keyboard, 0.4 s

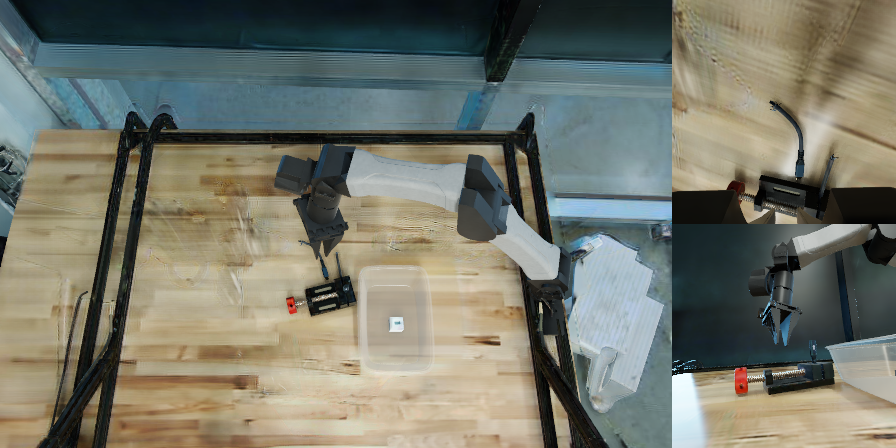R -20 999 345, -17 97 -17, 93 21 31, 18. Camera 1083, 1 93 38, 100 -1 0

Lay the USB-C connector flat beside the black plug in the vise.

esc
